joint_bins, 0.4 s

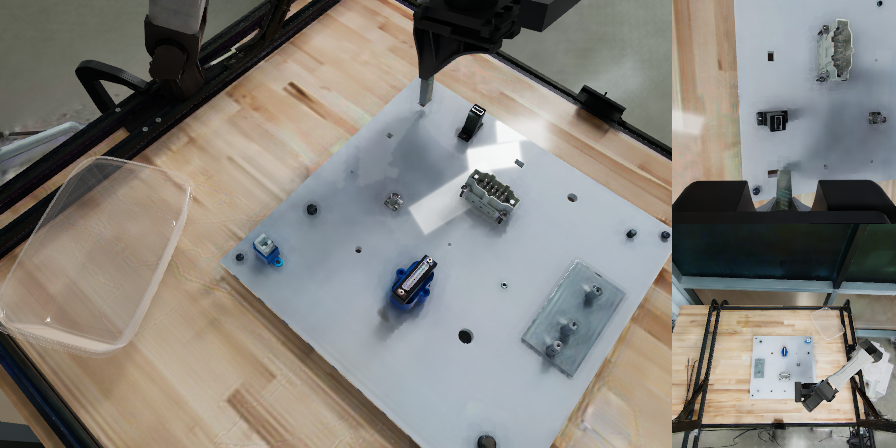R joints 39 109 90 -67 17 37, 277 193 92, 24 -19 -95, 0 -98 20, 13. Camera 487 -211 534, -30 33 -89, 74 67 0

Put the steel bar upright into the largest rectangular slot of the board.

131 130 129 129 128 128 0
